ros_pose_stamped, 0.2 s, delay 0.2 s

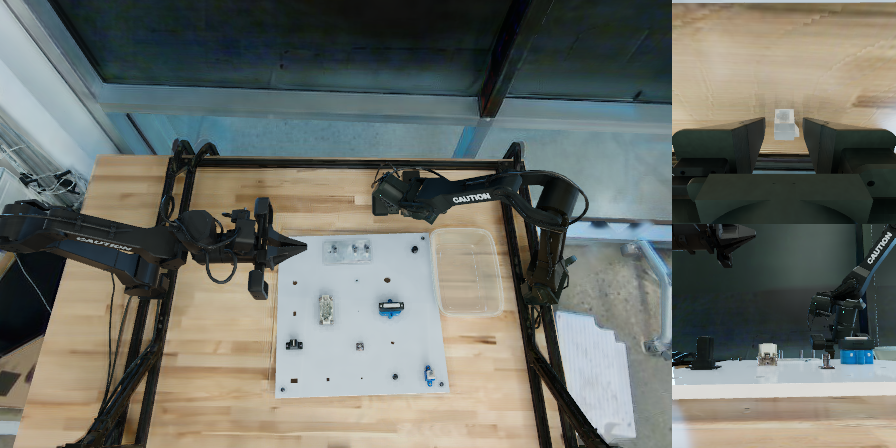R 300 -248 20, 2 -54 -84, 100 5 0, 33. Camera 474 303 1049, 1 -42 -91, -100 -2 0
pose: {position: {x: 0.2999, y: -0.2483, z: 0.0197}, orientation: {x: 0.662, y: 0.695, z: -0.195, w: 0.202}}
gripper: {position: 0.0328}

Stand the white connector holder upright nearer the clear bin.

pose: {position: {x: 0.2997, y: -0.2408, z: 0.0185}, orientation: {x: 0.628, y: 0.654, z: -0.291, w: 0.305}}
gripper: {position: 0.0337}
